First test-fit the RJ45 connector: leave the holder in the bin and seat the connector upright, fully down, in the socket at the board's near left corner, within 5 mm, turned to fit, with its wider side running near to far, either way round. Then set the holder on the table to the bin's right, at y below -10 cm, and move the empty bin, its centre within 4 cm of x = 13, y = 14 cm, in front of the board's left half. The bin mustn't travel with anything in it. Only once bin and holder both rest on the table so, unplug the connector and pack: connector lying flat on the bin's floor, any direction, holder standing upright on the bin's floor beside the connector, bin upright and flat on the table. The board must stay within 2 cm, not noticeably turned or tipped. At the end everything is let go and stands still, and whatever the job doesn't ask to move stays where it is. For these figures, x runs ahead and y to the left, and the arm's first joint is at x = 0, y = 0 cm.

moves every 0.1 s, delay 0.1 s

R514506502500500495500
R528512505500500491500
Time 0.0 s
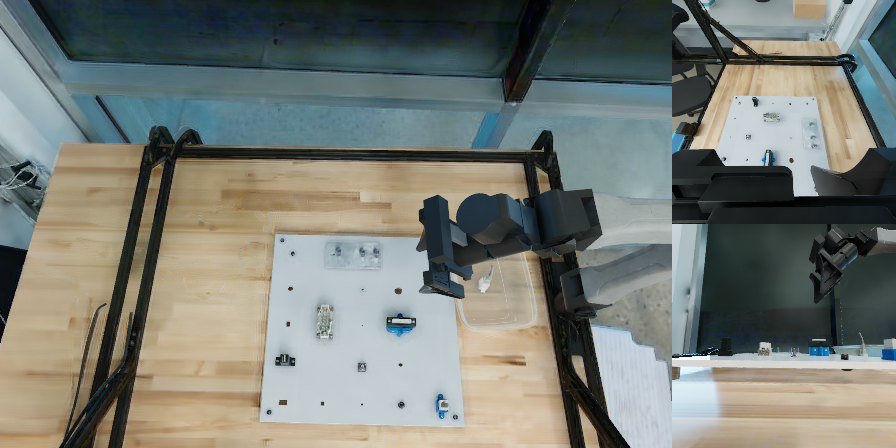C566 R538699318427568501501499600073

R529513504500500491500
R540520507500501486500
R548530510499501482500
R552537511499501479500
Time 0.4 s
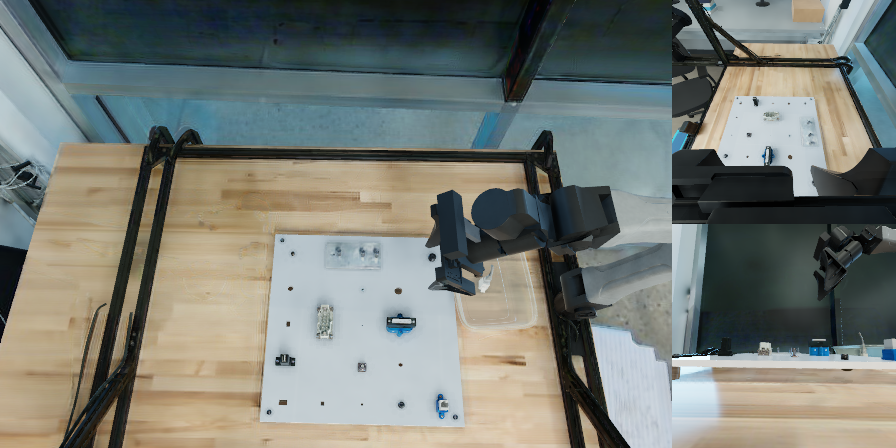C566 R543698319427568503502499600073

R558539511498501477500
R559537509498500477500
R555534507498500479500
R557535507498500479500
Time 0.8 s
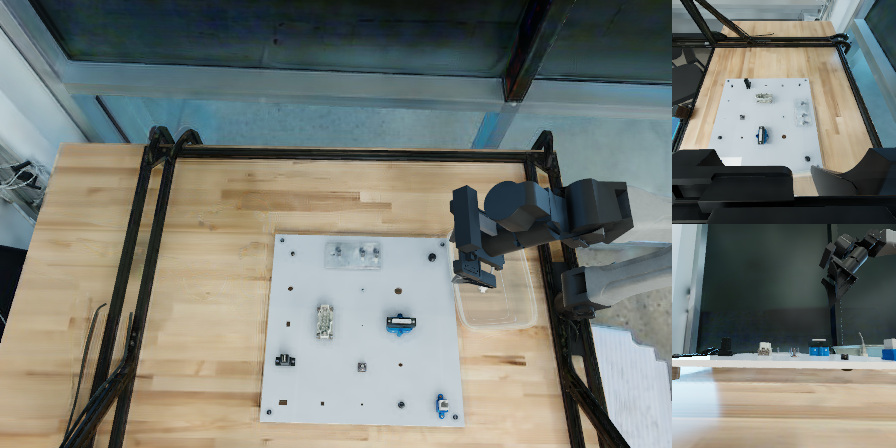C566 R555703324436576505506498600073

R558535507497500478500
R557536508497500481500
R554535506497499484500
R550533503497498486500
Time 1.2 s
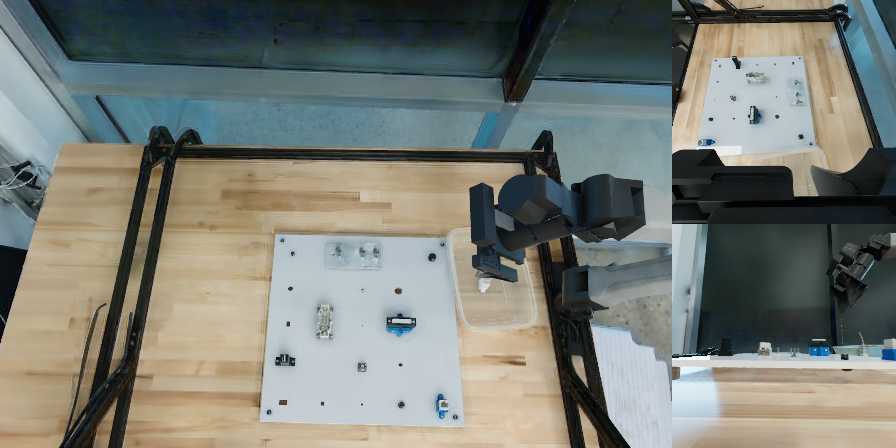C566 R568708328443582507509498600073

R543530500496498487500
R536528498496498487500
R531526496496498488500
R528524496496498489500
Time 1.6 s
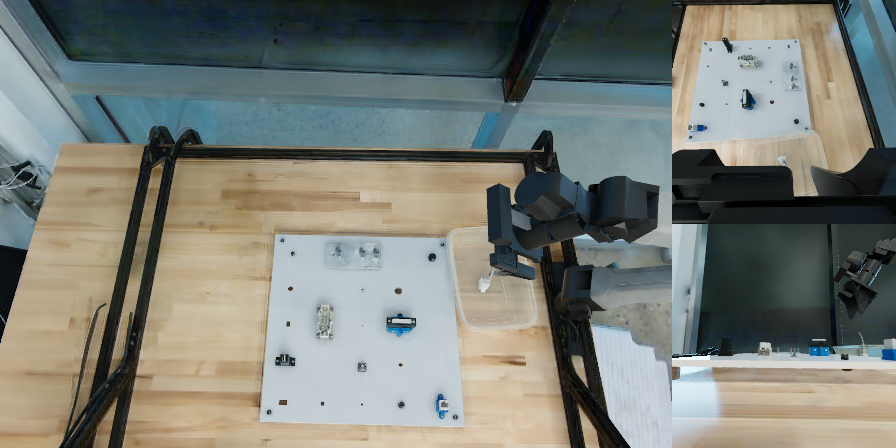C566 R576712330447584508509497600073

R526522497496499490500
R524521497495500490500
R523521496495500490500
R522521495495501490500
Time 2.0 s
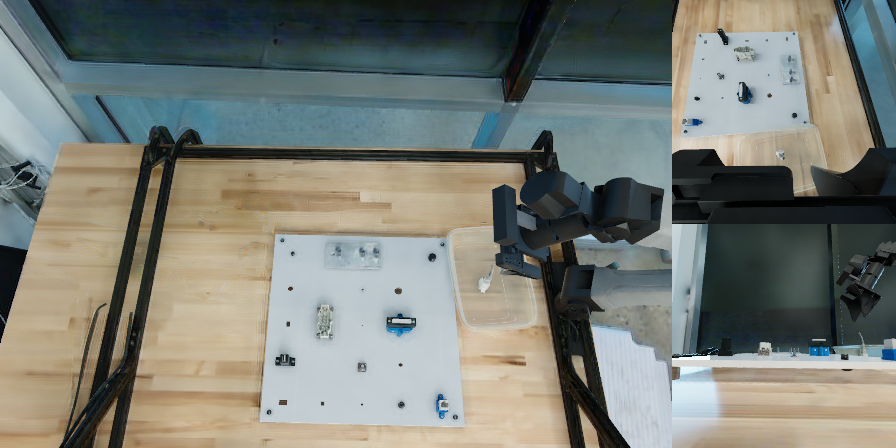C566 R579714331448585508510497599073

R523520495495501490500
R522519494495500491500
R519518494495500491500
R517517493495499491500
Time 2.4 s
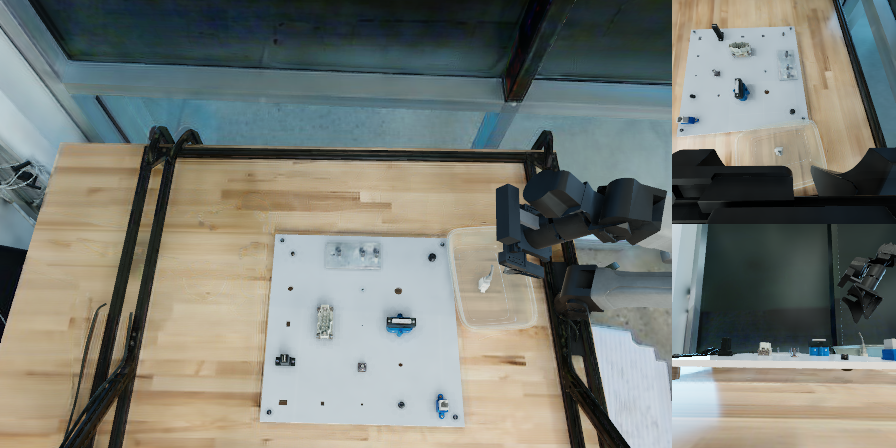C566 R581715332448585509512496599073

R515516492495499491500
R515516492495499491500
R515516492495499491500
R513514493495499492500
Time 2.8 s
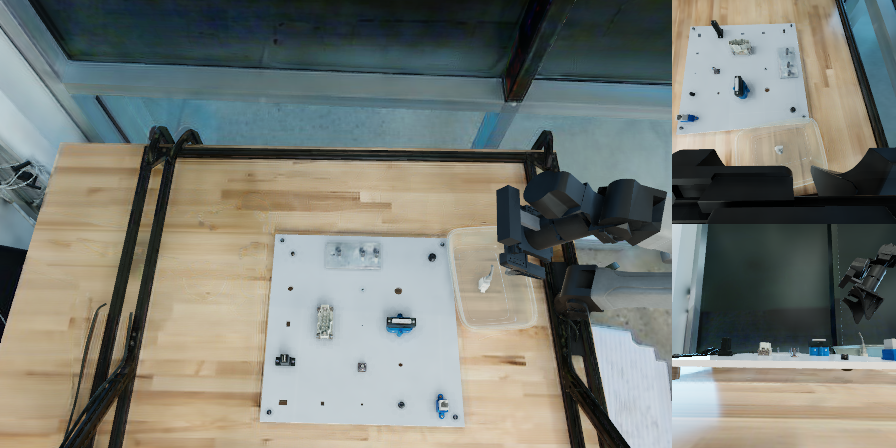C566 R583717331451587508511498599073

R509509496497500495500
R504504498498500497500
hold
hold
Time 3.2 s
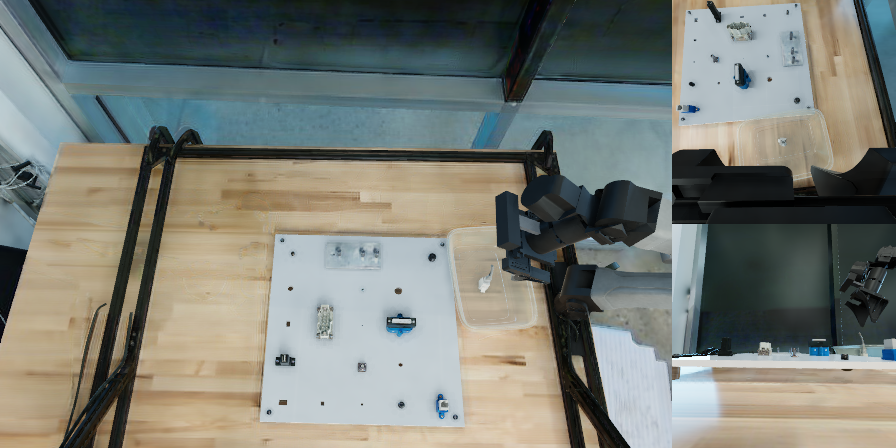C566 R586719329455589505511500599073

R498500501
R498499501
R498499501
R498499501
R498499501
R498499501
R498499501
R498499501
R492507502502494506500
R486515502502487511500
R485524502502484513500
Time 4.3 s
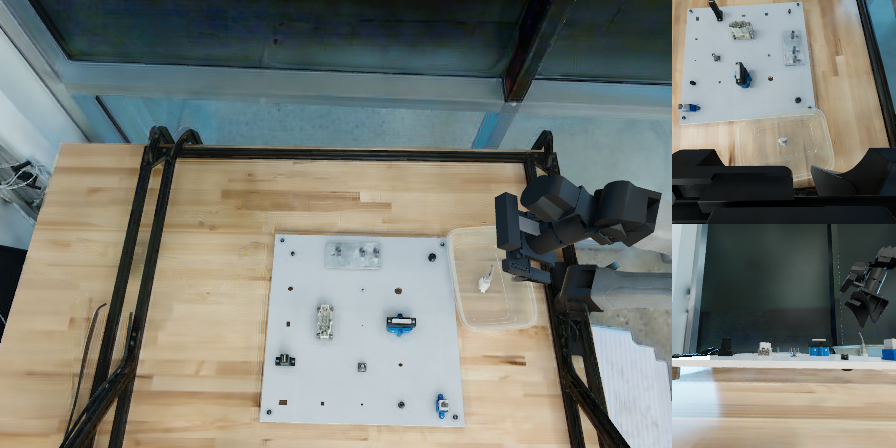C566 R585722329454589502508501600073

R486523501503484514500
R485515501504486514500
R487510502503490511500
R490508503502493509500
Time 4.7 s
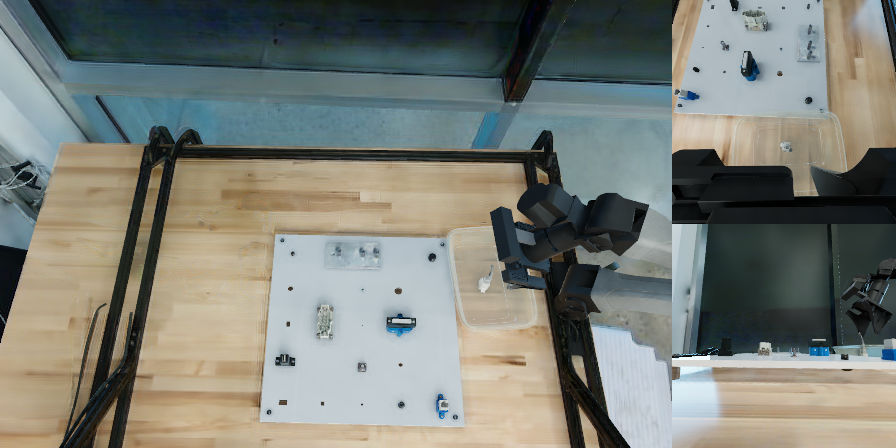C566 R585730328449586496496502600073

R493507503502496507500
R495506502502496506500
R496505501502497505500
R496505502502498504500
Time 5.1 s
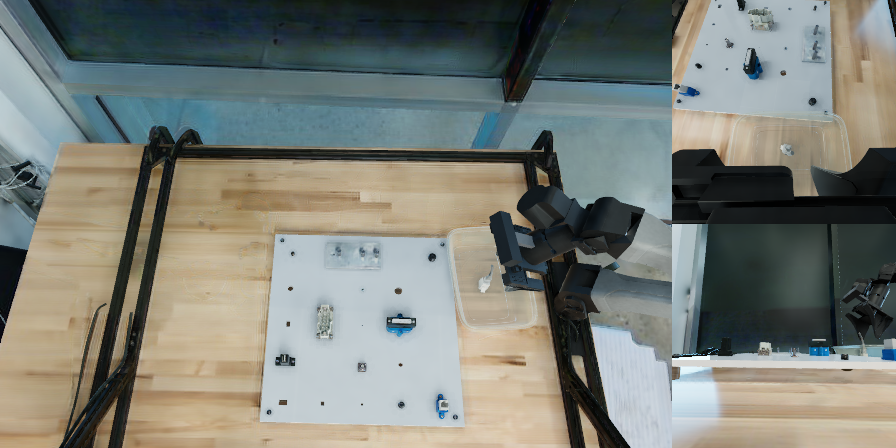C566 R585734328447585494493503600073

R497506502501498504500
R497505503501499504500
R496502503502499504500
R495500502503499504500
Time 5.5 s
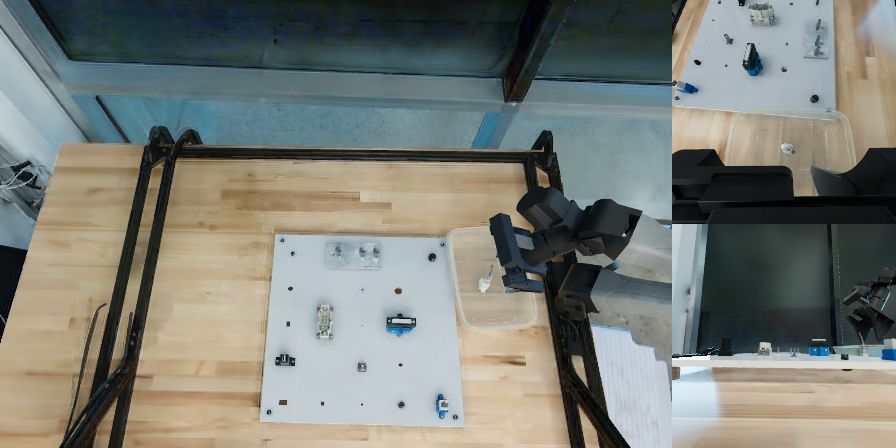C566 R586736328447585493493504600073

R494498502503498504500
R494498502502499504500
R495499502502499503500
R495499502502499503500
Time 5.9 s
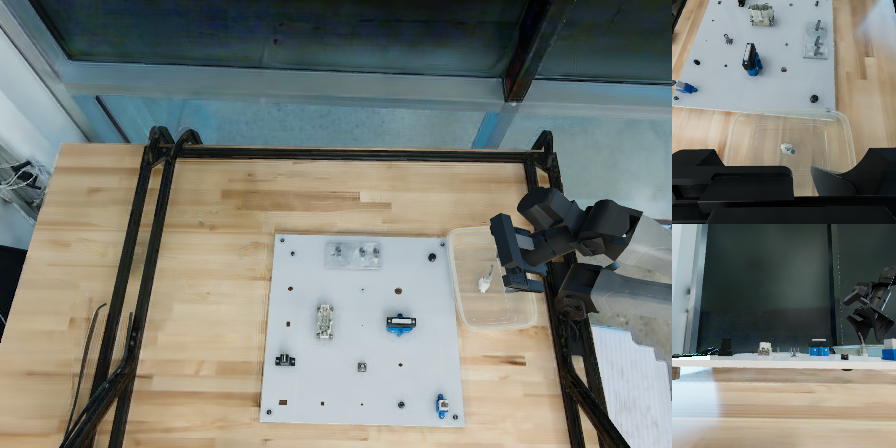C566 R586736329446584493493503600073

R495499501502499503500
R497499501
R498499501
hold
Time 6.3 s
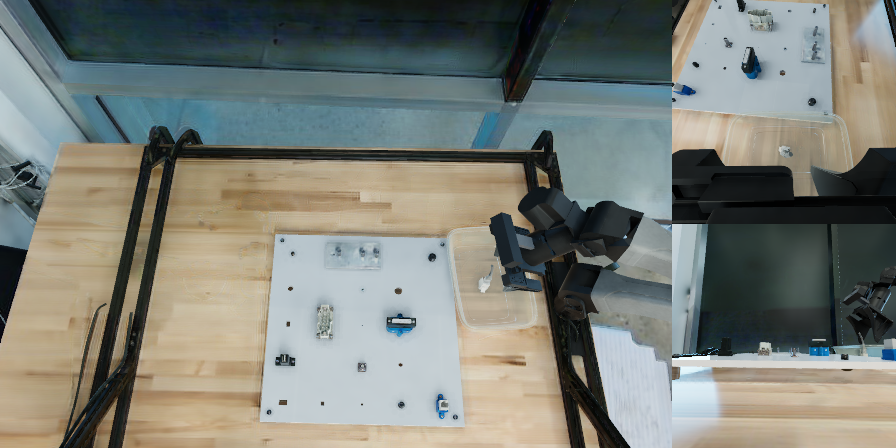C566 R585735329444583495493501600073

hold
hold
hold
R498502501500504500460
R496504504501508501460
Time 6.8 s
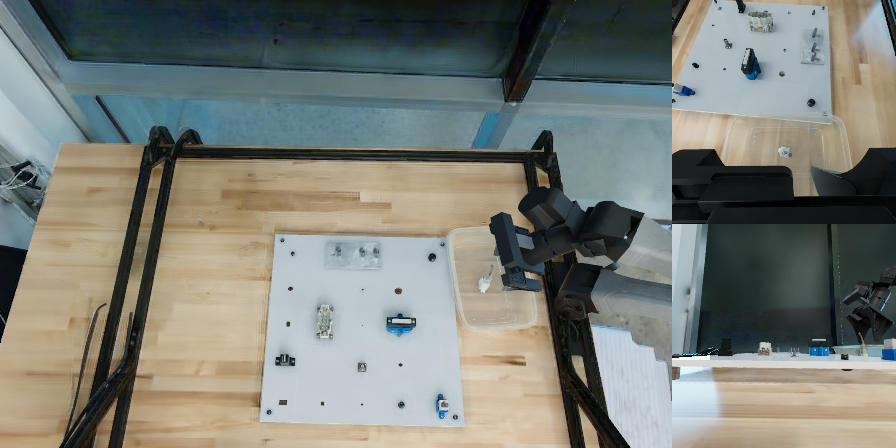C566 R584736329444582495492501600049

R494505506502513501473
R493505510503517501495
R493507509503521501510
R493509508502522501500
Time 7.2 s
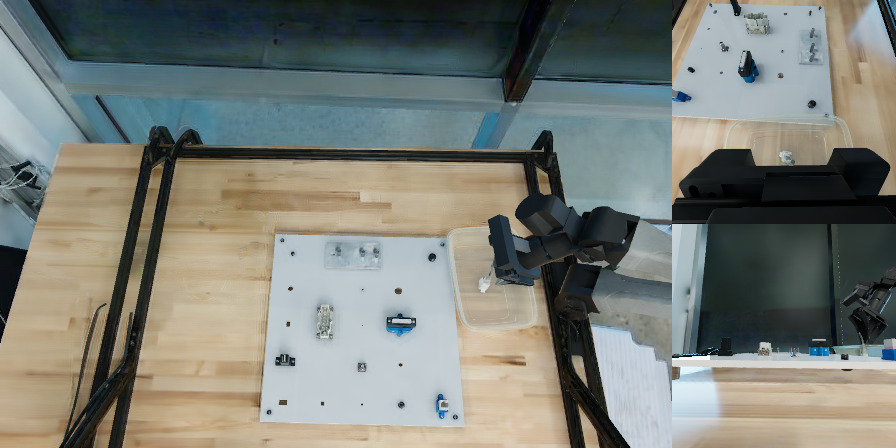C566 R582738328442582500501501600034

R495509507501521501500
R497507507501517501500
R497505506501513501500
R498504505501510500500
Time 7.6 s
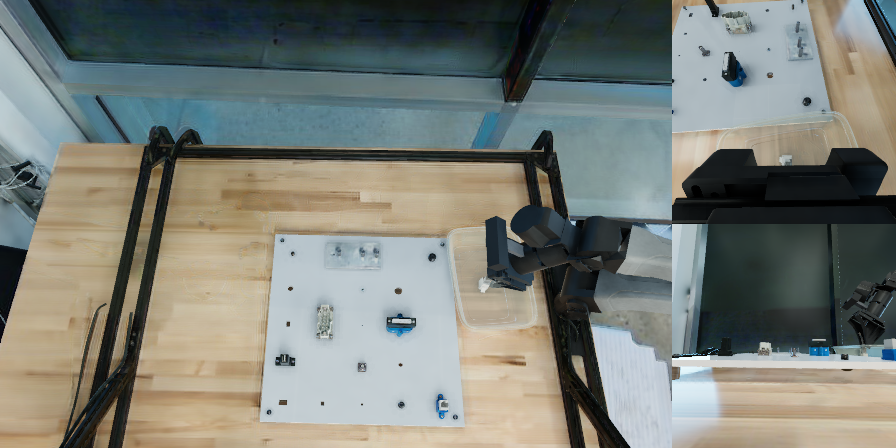C566 R581741328443582505511501599033

R500506504501507499500
R502507504501505498500
R503508503501504498500
R503506504501503498500
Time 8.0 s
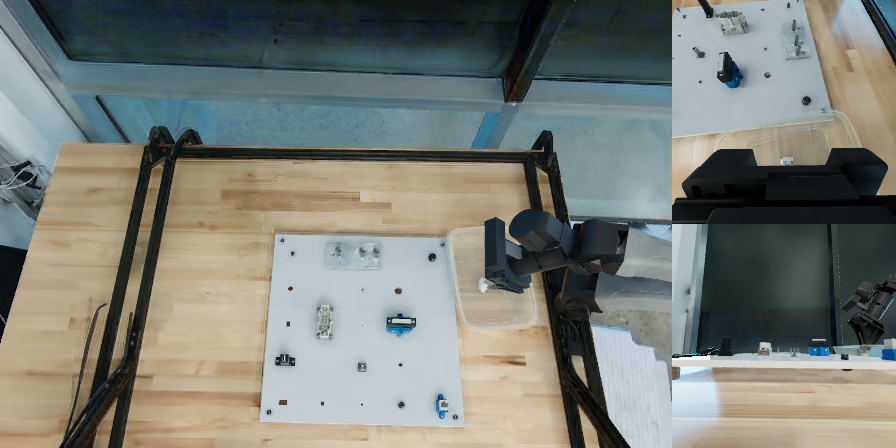C566 R581743328443582506513502599033

R502503504501504498500
R501501505502504499500
R501501505502504499500
R501501505501504499467
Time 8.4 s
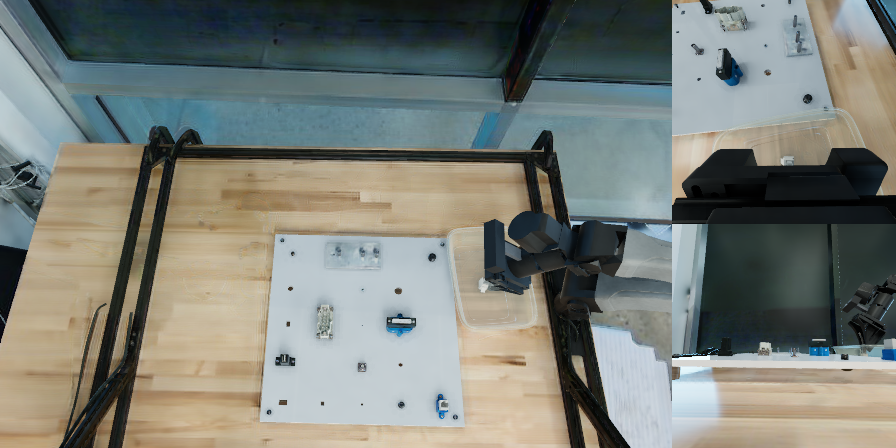C566 R581743327443582506513502599026

R502501505501504499467
R502501504501504499480
R502501503501503499493
R501501502501502499493
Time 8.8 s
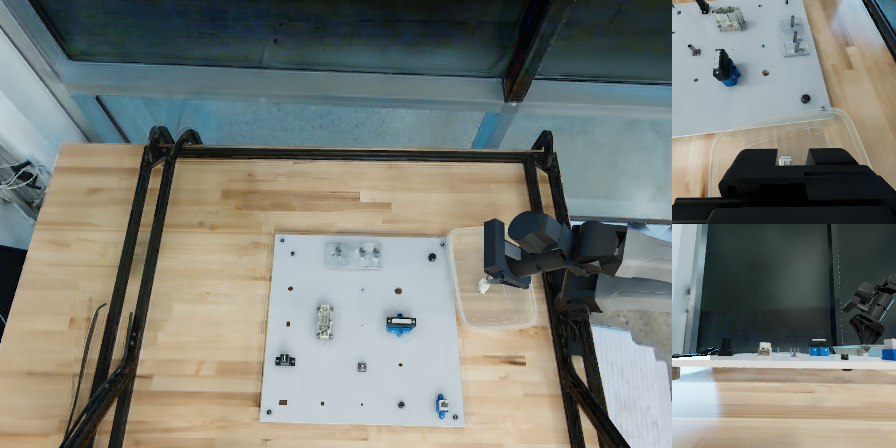C566 R581743328443582508515501599007

R501501502500501499493
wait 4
R501499499
R502497499
R502496499
R502495499
R501493500
R500491500
R505481497499501497493
R509470495498502495493
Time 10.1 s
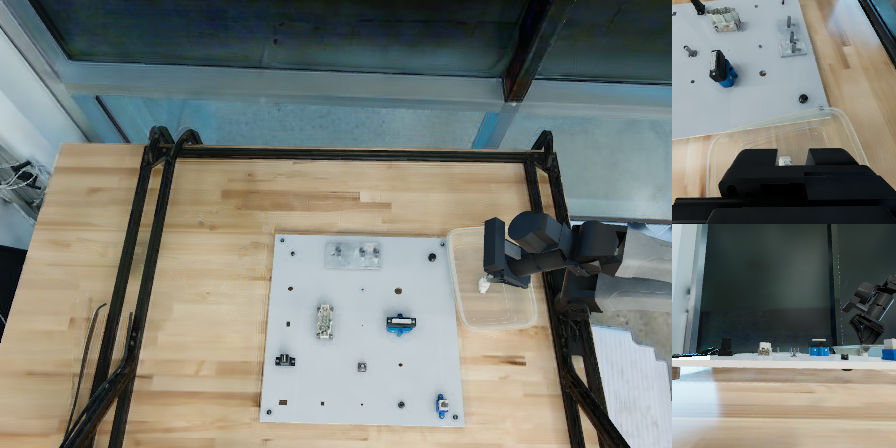C566 R581742329444582509516500599007

R507456494500504496493
R505450493500506496493
R500459482502504495493
R495470474504502495493
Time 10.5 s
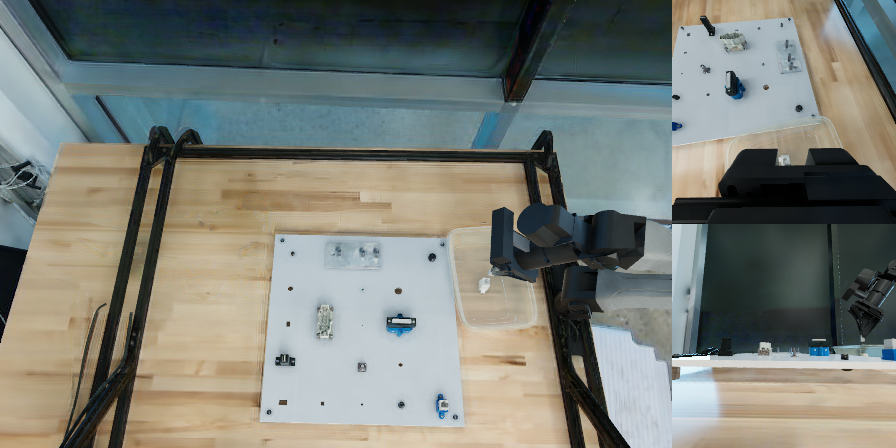C566 R579727327442581512518498598006

R495483471505502494493
R494489472506504494493
R491490473507506496493
R488490472508506497493
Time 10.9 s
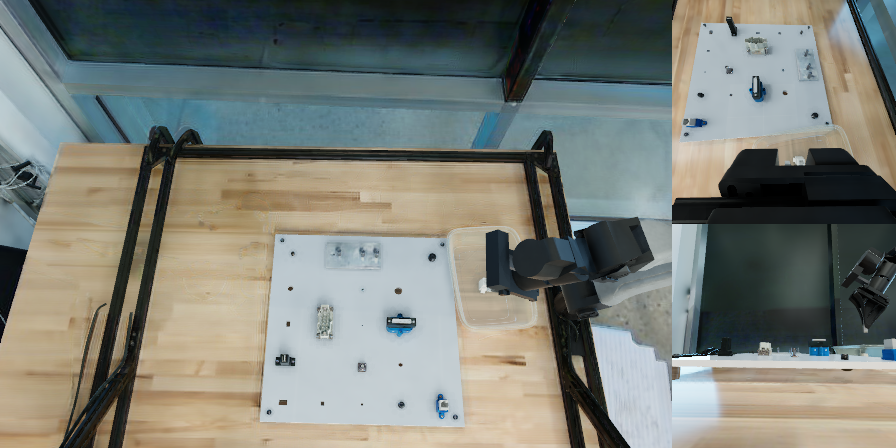C566 R575724315447584513509491599006

R487491469508505498493
R486491468508505498493
R487490469507504498493
R486490467506502497493
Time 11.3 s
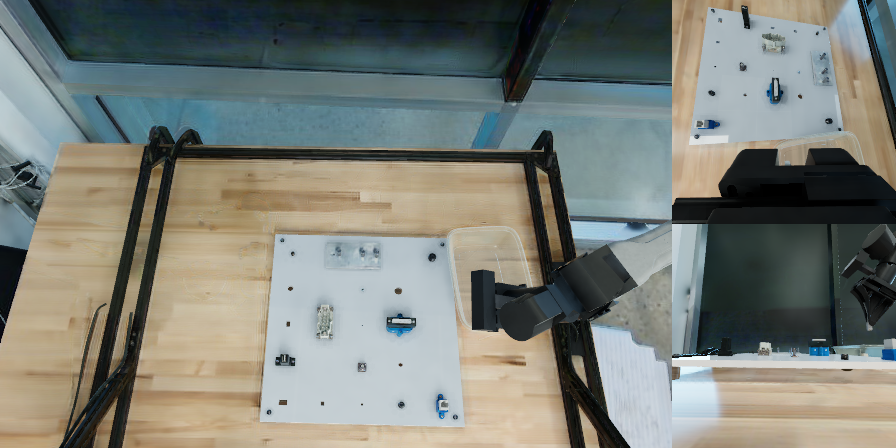C566 R570725303451585519506481598006

R486491466507500497493
R487493467507499496493
R486494466506499496493
R485494466506499495493
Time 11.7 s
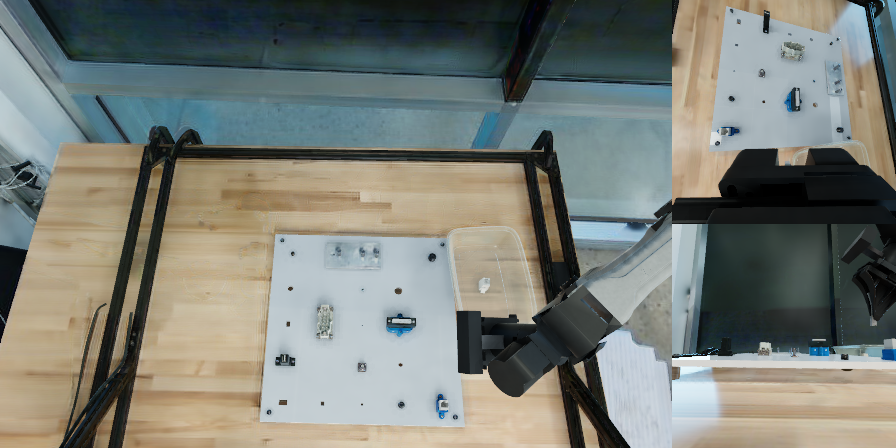C566 R564724291453585523502474597006

R486494468505499496493
R485495467505499496493
R484496467505499496493
R483497467506499496493
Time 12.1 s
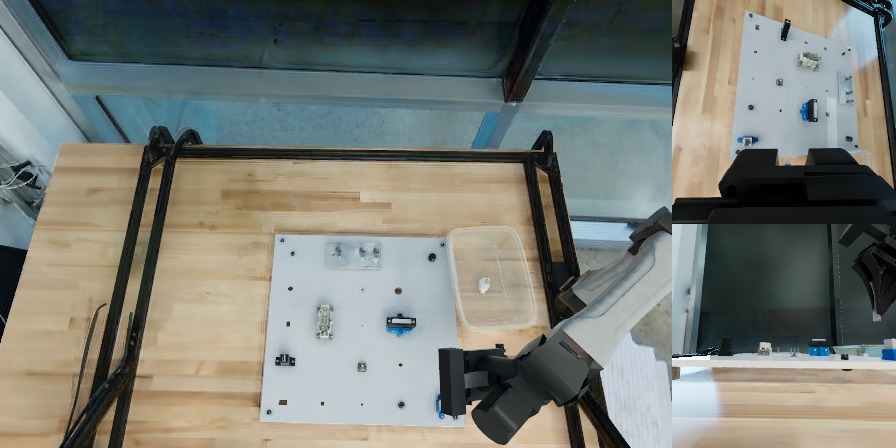C566 R557724280456586526498470595006

R491497479504499497493
R495499484503499498493
R497501487
R493502483
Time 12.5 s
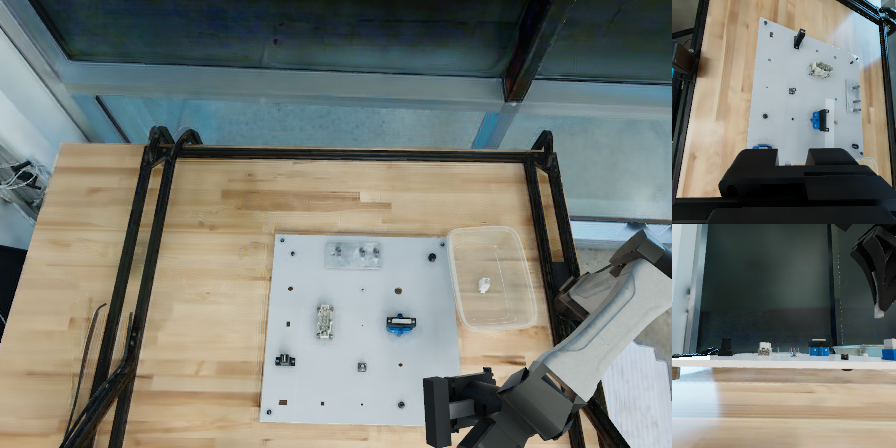C566 R553724273456586528496468595006

R493504482
R497501487
R500502492
R502503494
